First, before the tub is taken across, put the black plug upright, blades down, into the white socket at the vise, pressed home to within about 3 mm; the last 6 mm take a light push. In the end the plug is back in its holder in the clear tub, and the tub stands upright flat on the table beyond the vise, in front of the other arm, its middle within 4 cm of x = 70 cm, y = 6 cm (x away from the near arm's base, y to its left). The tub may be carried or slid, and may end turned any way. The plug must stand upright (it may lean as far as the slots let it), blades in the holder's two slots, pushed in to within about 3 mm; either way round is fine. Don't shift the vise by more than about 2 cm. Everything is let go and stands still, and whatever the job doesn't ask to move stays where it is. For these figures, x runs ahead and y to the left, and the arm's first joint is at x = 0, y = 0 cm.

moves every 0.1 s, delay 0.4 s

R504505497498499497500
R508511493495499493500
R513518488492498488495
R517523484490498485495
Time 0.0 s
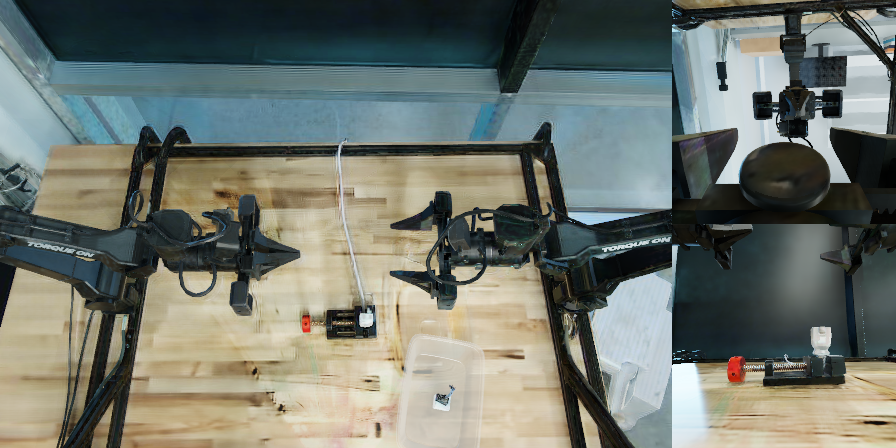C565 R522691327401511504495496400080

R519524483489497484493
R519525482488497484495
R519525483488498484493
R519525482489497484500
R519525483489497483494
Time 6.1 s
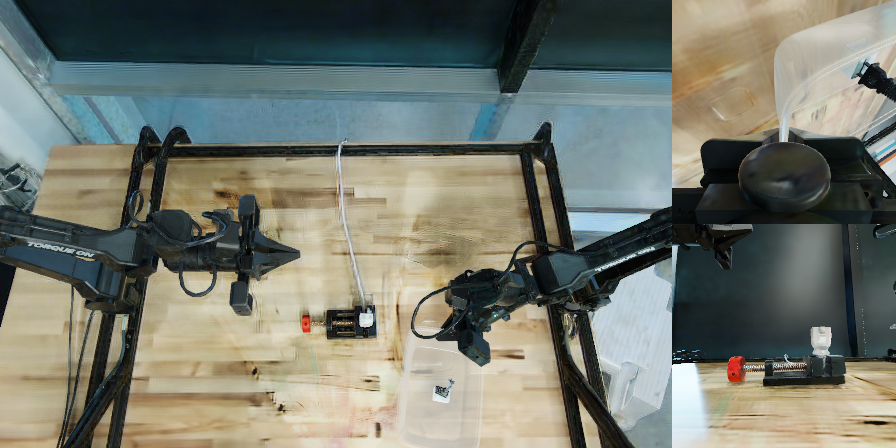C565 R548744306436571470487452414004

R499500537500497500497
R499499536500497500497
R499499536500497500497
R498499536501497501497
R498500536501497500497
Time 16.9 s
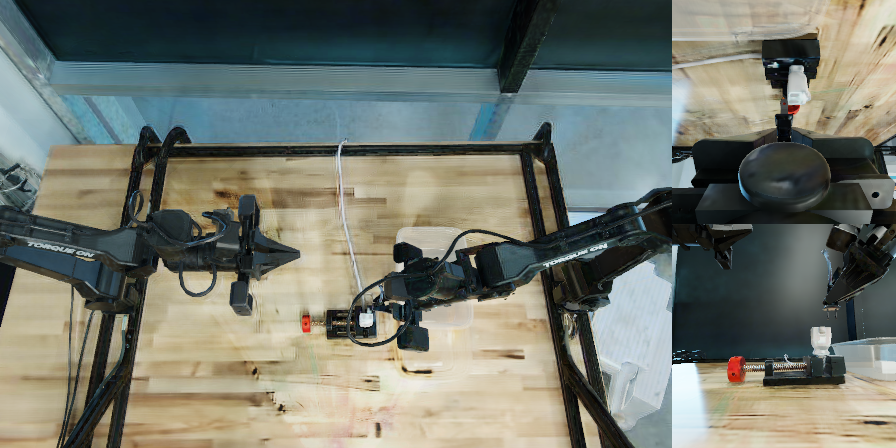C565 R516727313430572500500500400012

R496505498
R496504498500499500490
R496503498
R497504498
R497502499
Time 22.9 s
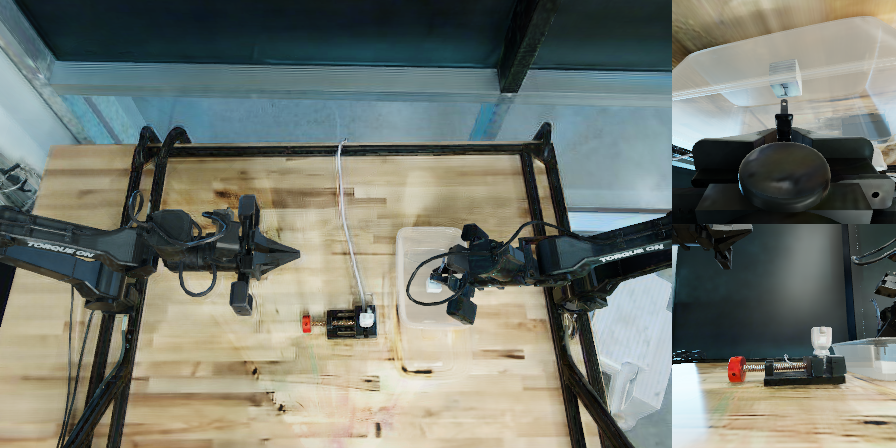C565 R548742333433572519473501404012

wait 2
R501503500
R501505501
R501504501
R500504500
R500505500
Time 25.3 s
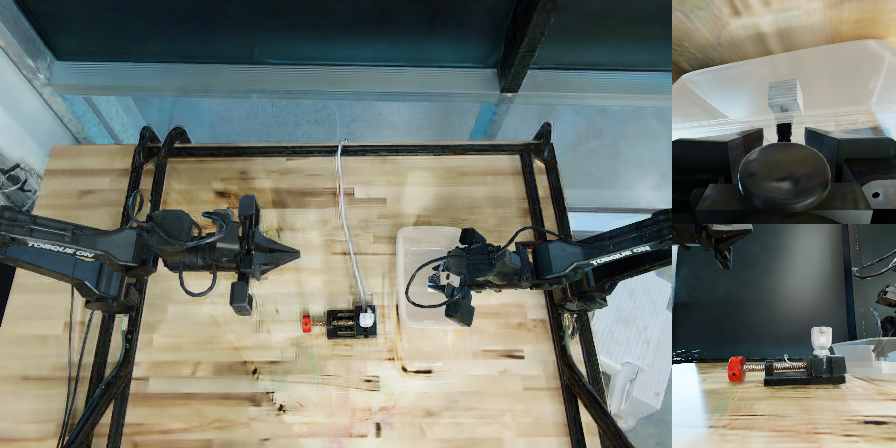C565 R548747334433571519473501404036

R513476492502499499509
R514472488504498498506
R508478485509496496500
R503487485513495494500
R498491483515494494500
R497492482516494494500
R497494481516494493500
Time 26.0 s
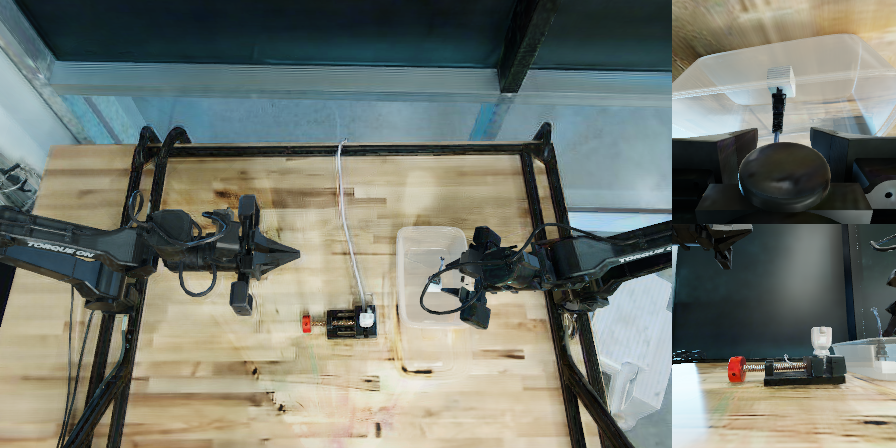C565 R554737329435573521477508403045

R496493481515494493500
R496495482515494493500
R495498482515494493500
R493502481509496496500
R492505481503499499500
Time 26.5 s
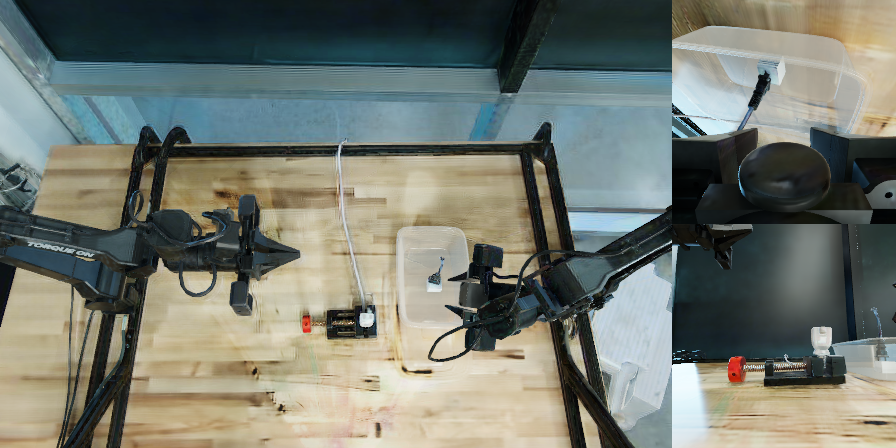C565 R552733320440573534491536407045

R492506484
R494505487
R495503490
R496503493
R496503494
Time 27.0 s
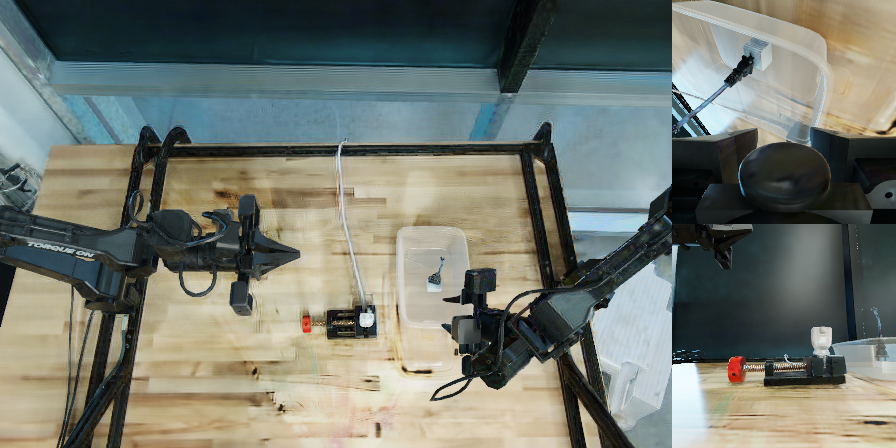C565 R549735311443571541498548413045

R497502495
R497502495
R497502496
R497502495
R497501496
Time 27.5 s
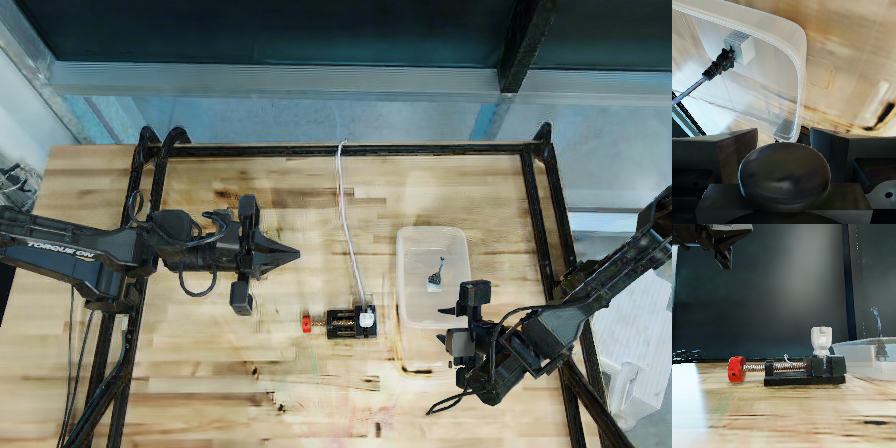C565 R548737307443571541498549413045

R498500498
hold
hold
hold
R500506503
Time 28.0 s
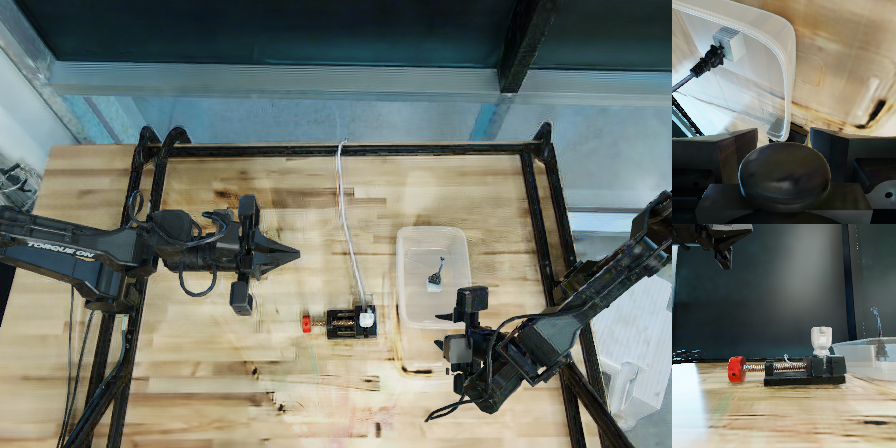C565 R547738305443571541498549413045

R499512506
R500510505
R500509504500500500492
R500509504500500500492
R500510505500500500495
R500508504
R500506503500500499488
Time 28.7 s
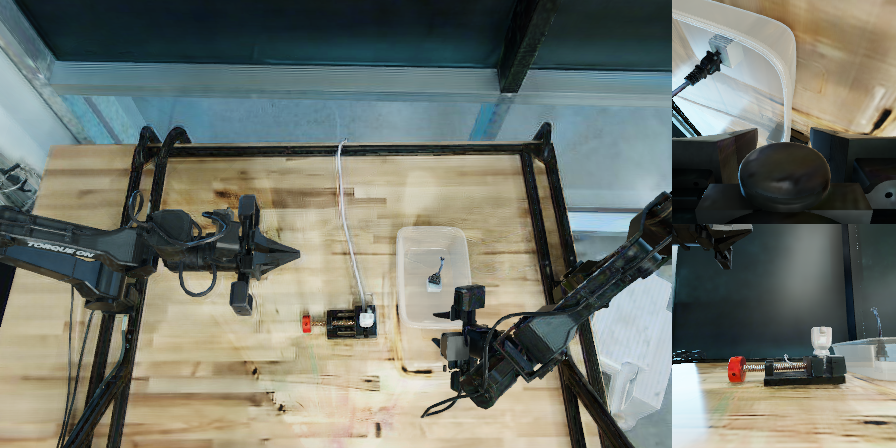C565 R546741307443571541498549413043

R500506503500500499488
R500506503500500500493
R501506503
R501505503
R500503502500500500474
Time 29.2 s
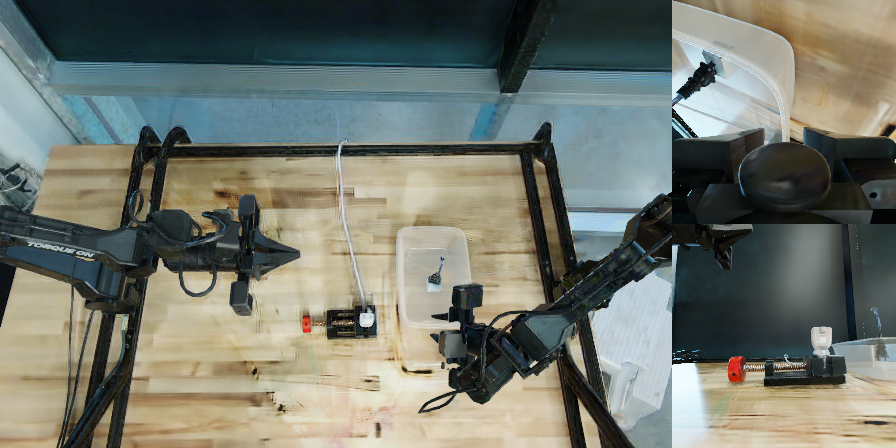C565 R546745309443571541498548413028

R500501501500500500474
R500500500500500499486
hold
hold
hold
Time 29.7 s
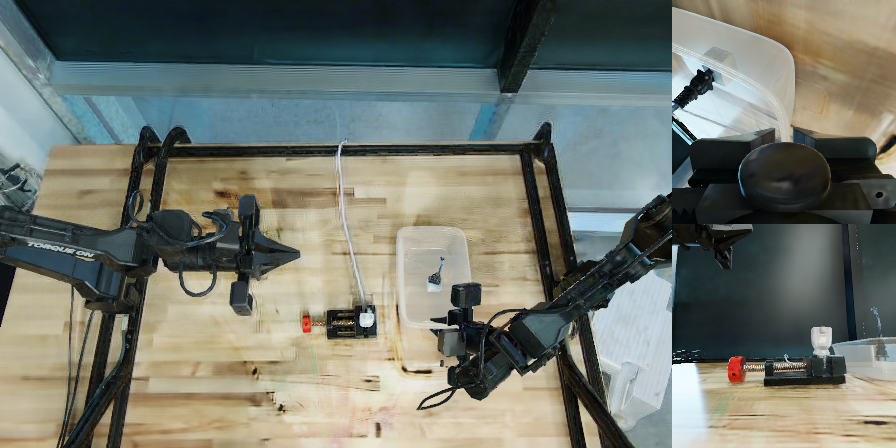C565 R546747310442571541497548412005

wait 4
R500492500
R500485500
R496474500
R493466500
R491459500
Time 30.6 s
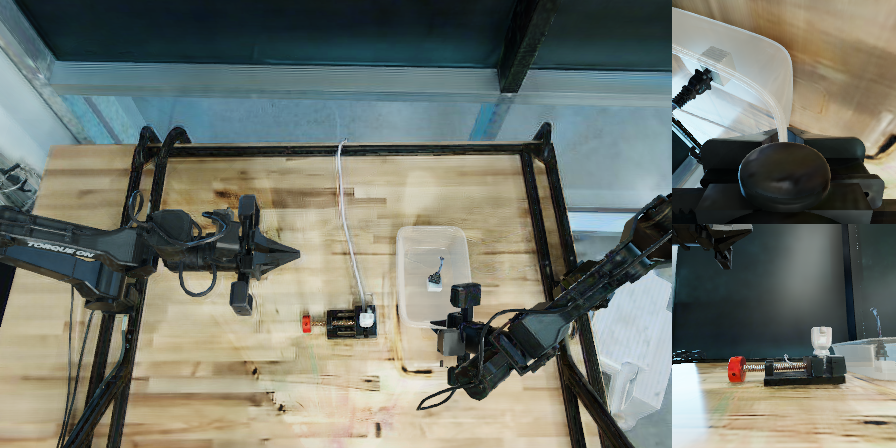C565 R546746310443571540498548412005

R492459501
R494467501
R496477501
R498489500
R499496500
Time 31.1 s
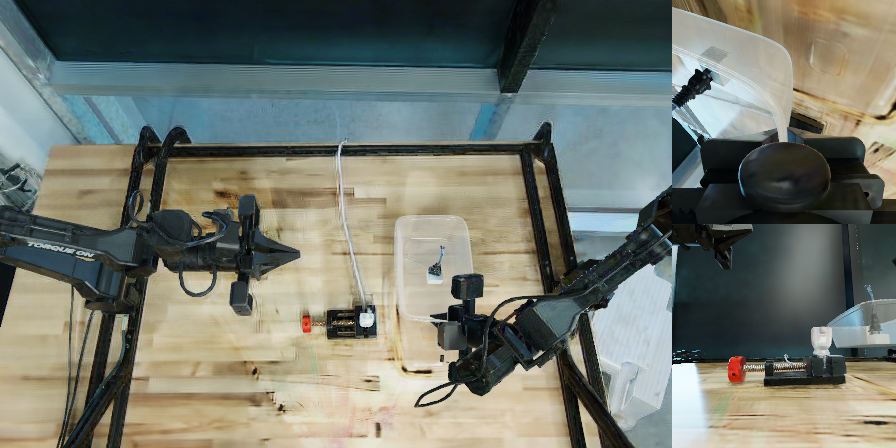C565 R543729310443572541498548412005

hold
hold
R491500497500498500497
R483499493500495501497
R473499489500492501497
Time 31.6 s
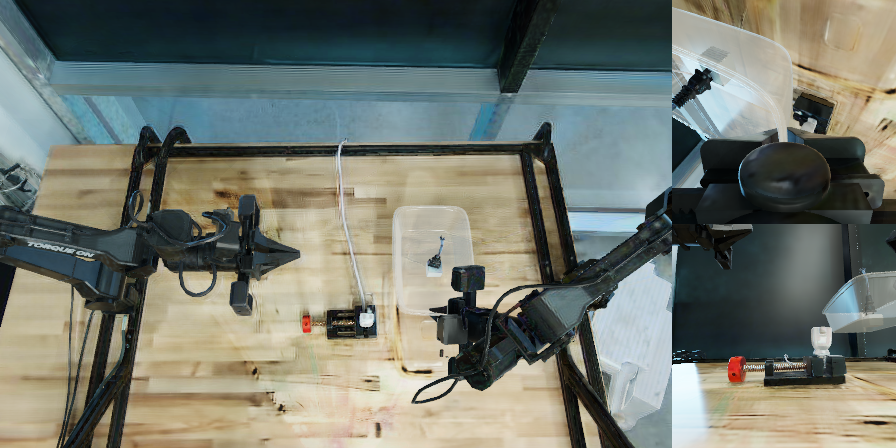C565 R542724310443572541498548412005

R468499487500490500497
R474499490500493500497
R474499490501493500497
R470499487500492501497
R465499485500490500497
R477498490500493501497
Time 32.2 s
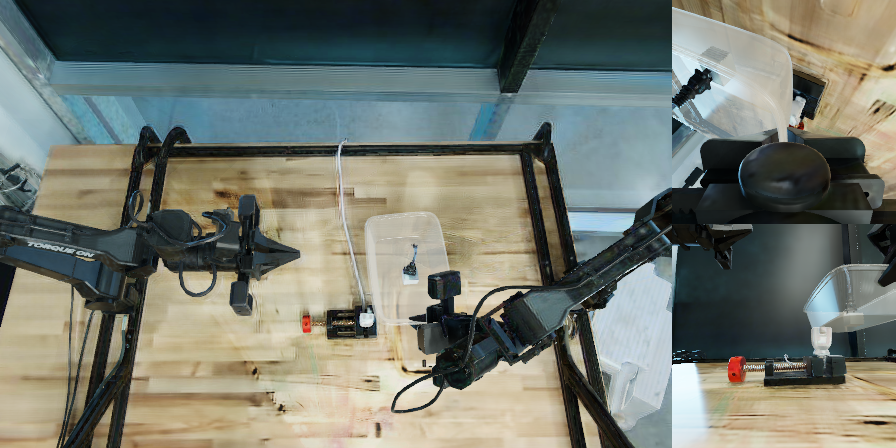C565 R530724305438572533509548413005

R477498491500493500497
R471499488500492500497
R465499486500490501497
R476499490500493501497
R476500492501493500497
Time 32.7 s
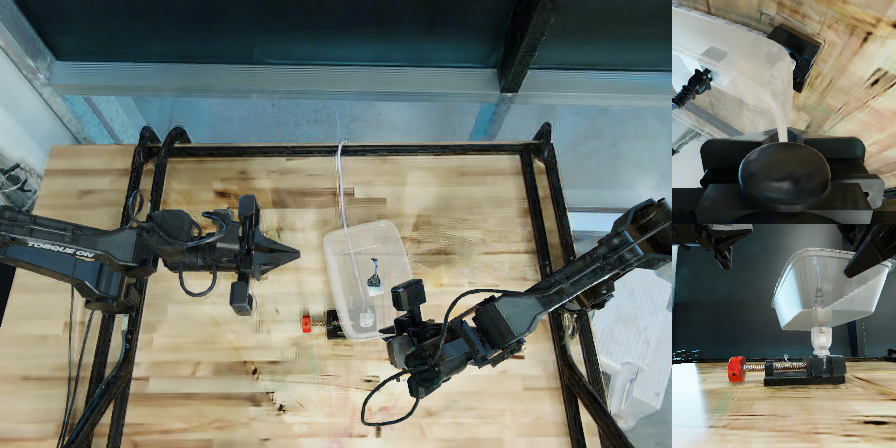C565 R517724300435571525519548414005

R470502491501491500497
R464503490500490500497
R475501493500493501497
R475503495500493501497
R469507495500492501497
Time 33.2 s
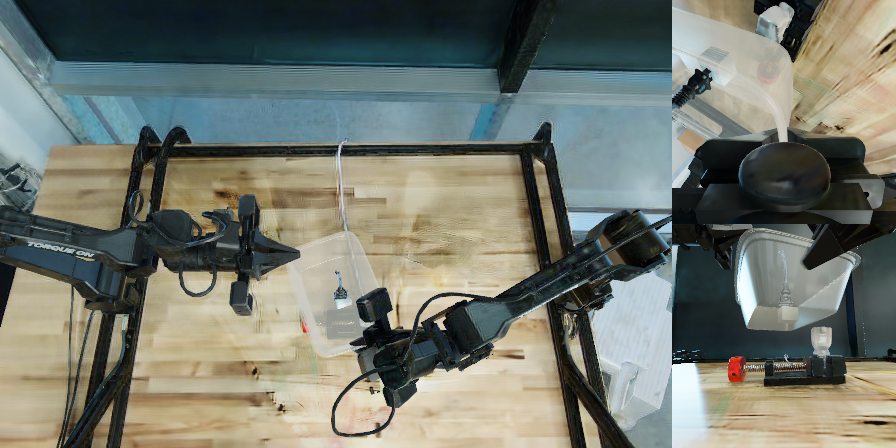C565 R503725294432572515533548419005

R464509495500490500497
R476505497500493500497
R476506497500493500497
R470509498500492501497
R465512498500491501497
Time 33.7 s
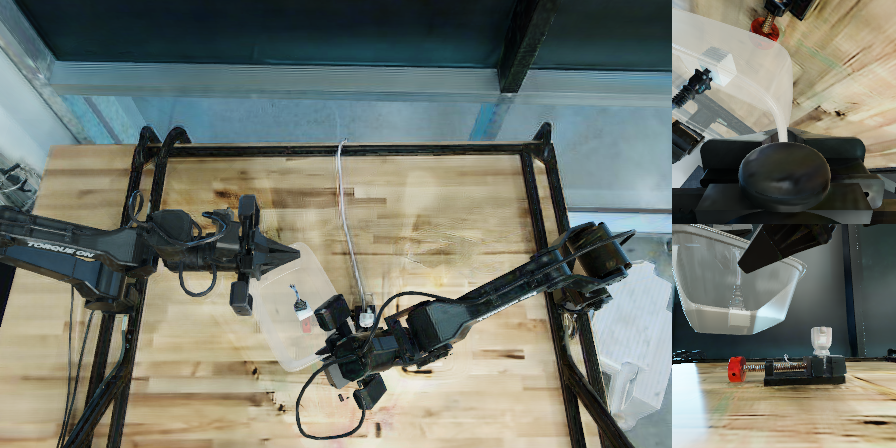C565 R487728291430571505544548424005

R476508498501494500497
R477509499500497500497
R472513500500498500497
R470515501500498500497
R475513501500498501497
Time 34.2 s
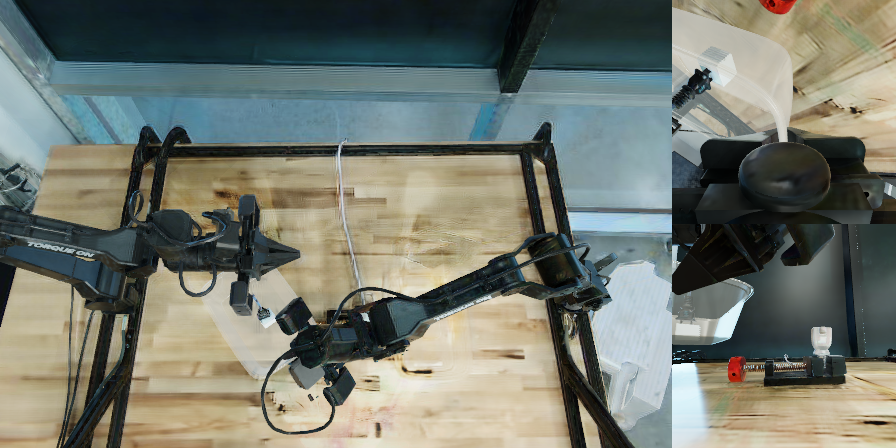C565 R474733290430571496553548430005

R481510500500498501497
R485509500
R491505501
R494505500
R495507500
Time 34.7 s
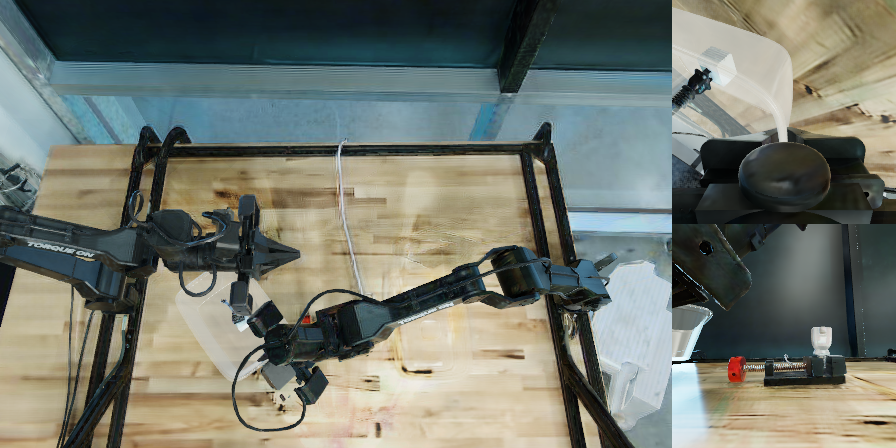C565 R462740291430571494555548431005

R495507500
R496504500
R497503500
R498504500
R498505501
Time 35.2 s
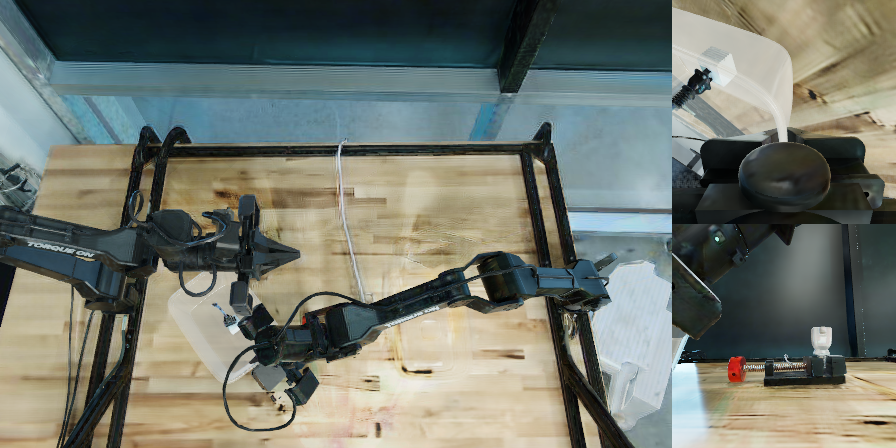C565 R459744290430572494555548432005

R499505501
R499505500
hold
hold
hold
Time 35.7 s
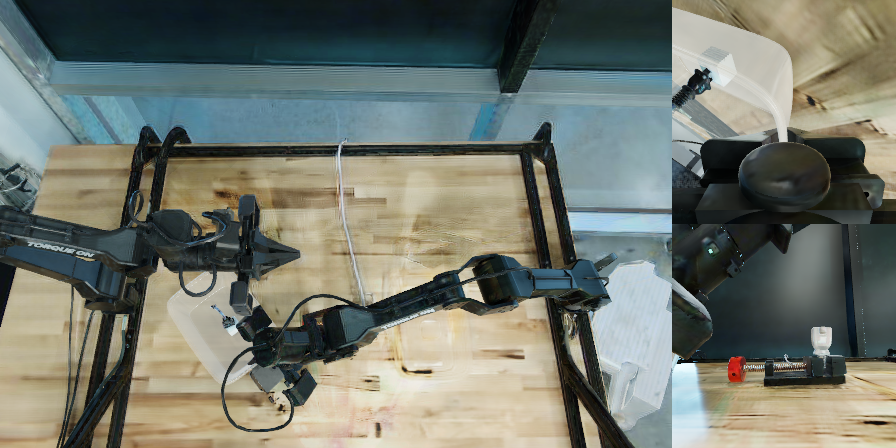C565 R458746291430571494555548432005

hold
R500500500500499500533
R500500499500499500533
R500500500500500500525
R500500500500500500506
hold
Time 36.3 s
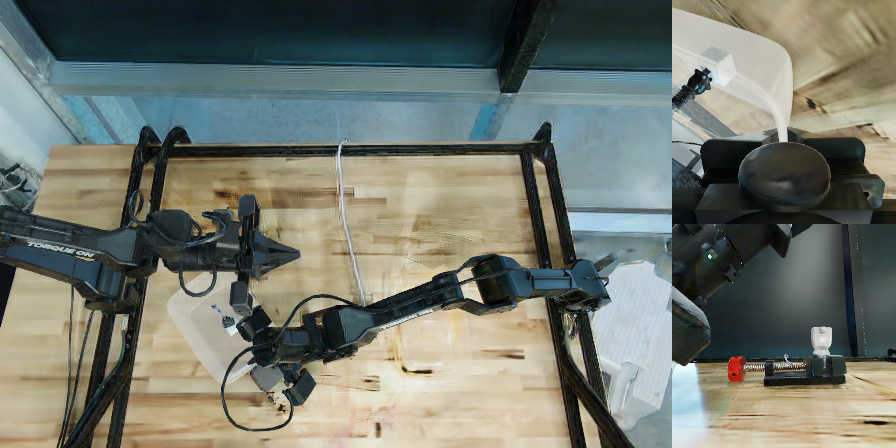C565 R458747290430571493555548432012

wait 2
R503490496
R506480492
R515473490
R522471490
R518481495
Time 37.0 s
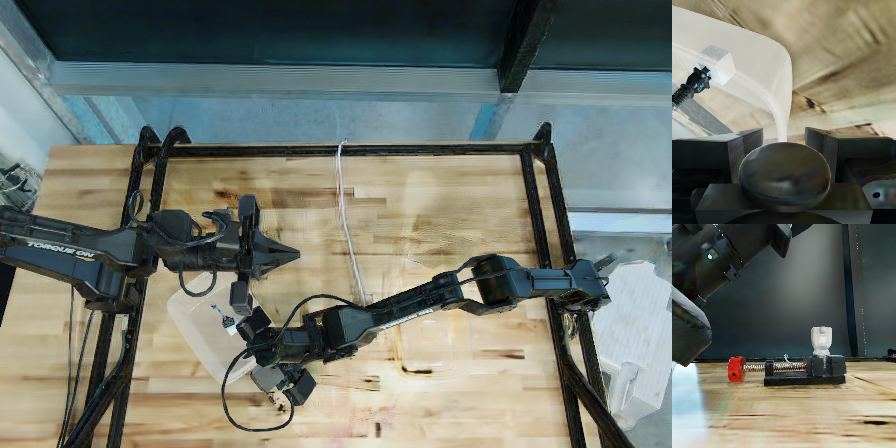C565 R458746290430571493556548432036

R511492498
R507498500
R506497500
R505496500
R506497499
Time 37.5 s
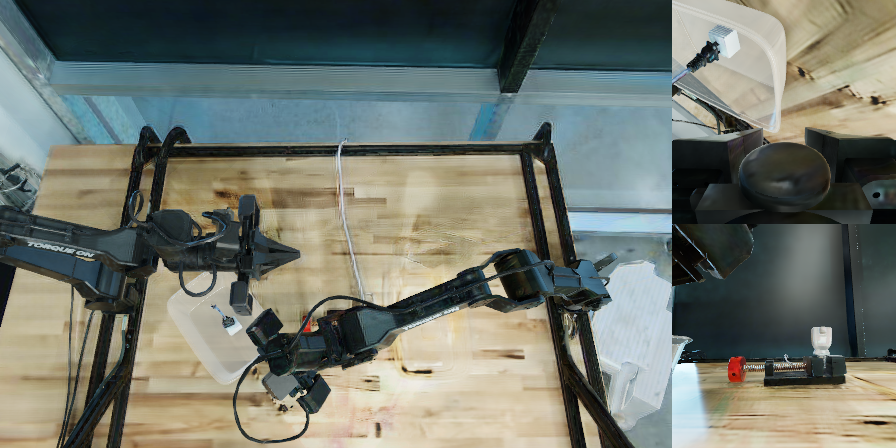C565 R465736286430571493556548433036

R506497499
R504498500
hold
hold
hold
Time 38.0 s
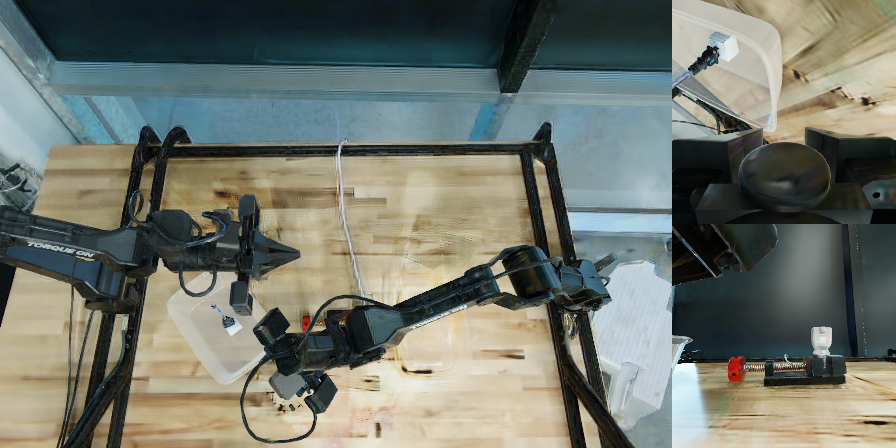C565 R468734286430571493556548433036

hold
hold
hold
hold
hold
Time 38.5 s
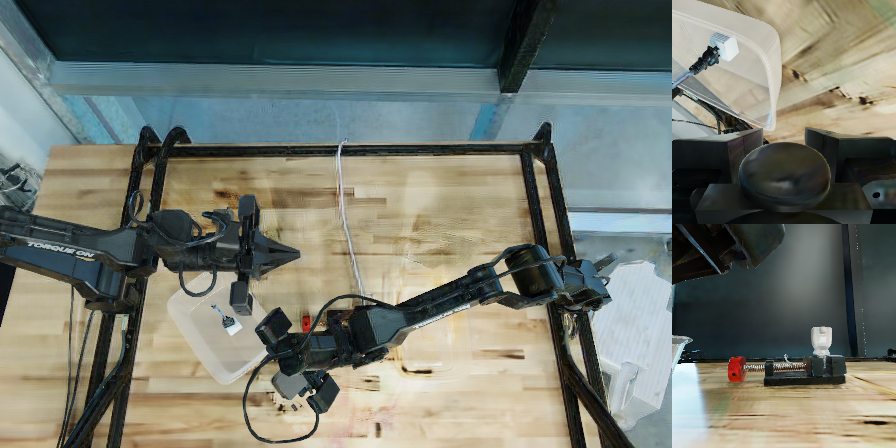C565 R469734286430571493556548433036

hold
hold
hold
hold
hold
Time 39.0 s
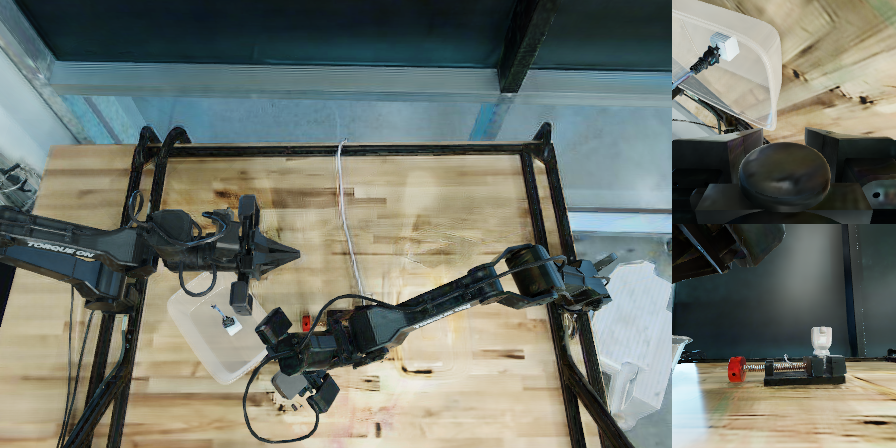C565 R469734286430571493556548433036

hold
hold
hold
hold
hold
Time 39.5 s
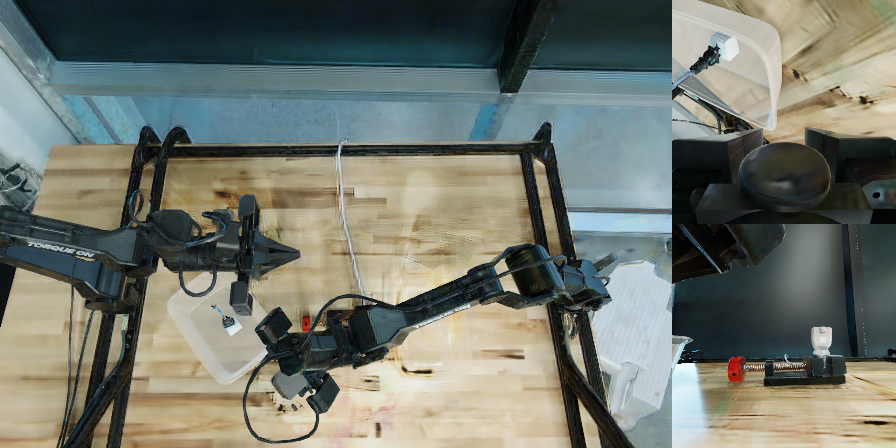C565 R469734286430571493556548433036

done
